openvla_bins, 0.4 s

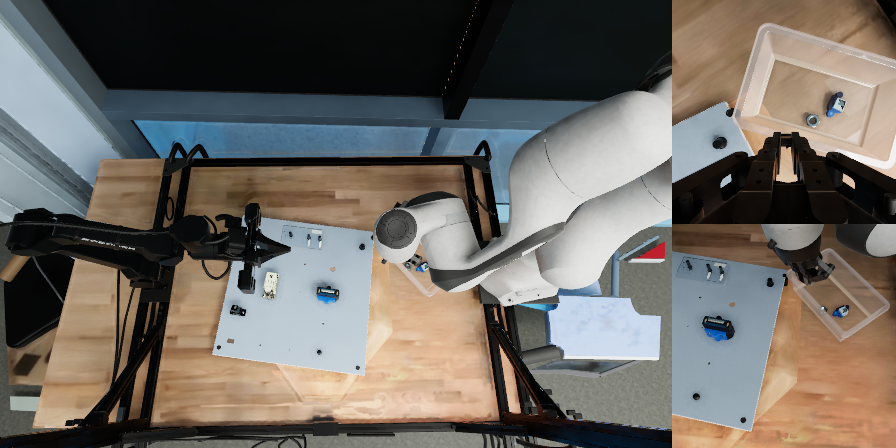R 150 68 1001, 14 18 97, 83 51 -22, 10. Camera 1072, 1 -39 -92

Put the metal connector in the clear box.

149 121 166 128 133 141 0
